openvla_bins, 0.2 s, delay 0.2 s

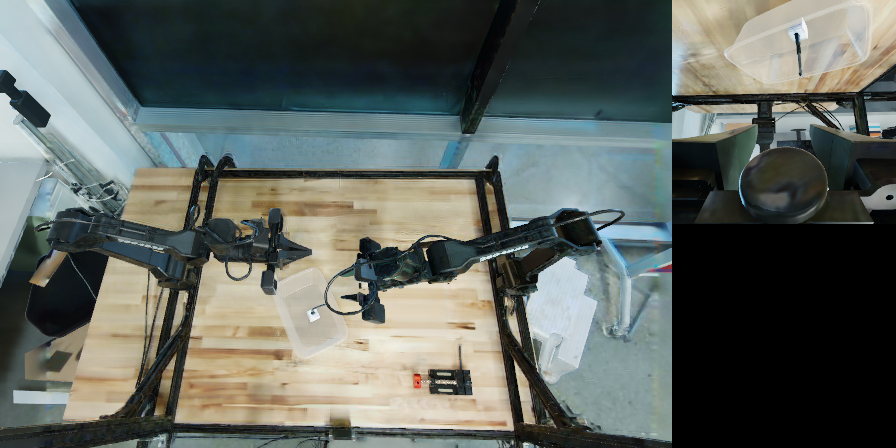R 23 145 869, -80 28 54, 1 89 -45, 50. Camera 1046, -2 -42 -91

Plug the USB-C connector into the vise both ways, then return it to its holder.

112 140 138 131 145 115 145
